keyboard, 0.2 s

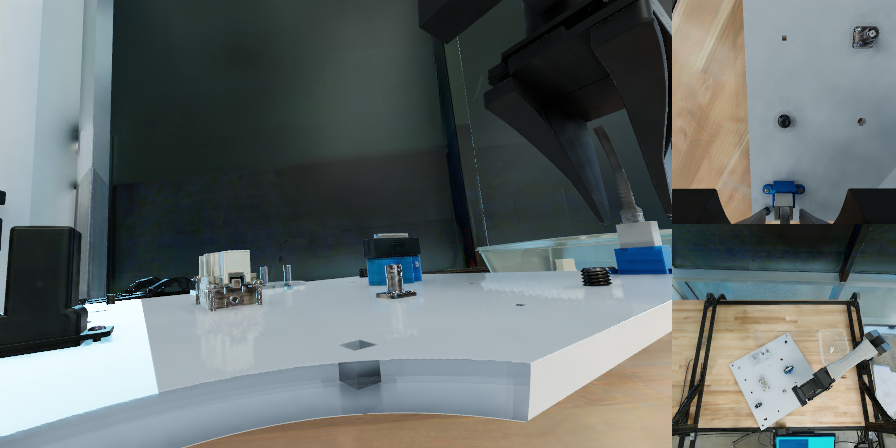R 195 -27 195, -10 99 -7, -52 1 85, 29. Camera 50, 1 -13 99, 100 7 0

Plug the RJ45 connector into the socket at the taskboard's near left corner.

> d4 r20 w3 j1 z19
